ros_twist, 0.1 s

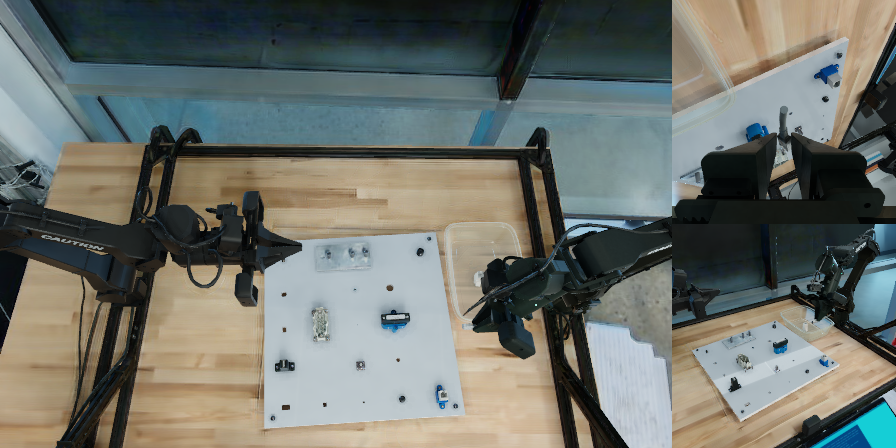R 212 87 137, 58 28 -77, 10 91 40, 13. Camera 469 310 1028, 1 -43 -90, -100 -2 0

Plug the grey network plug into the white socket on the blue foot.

twist: {linear: {x: 0.015, y: 0.014, z: 0.000}, angular: {x: 0.04, y: -0.08, z: -0.05}}
gripper: {position: 0.000}
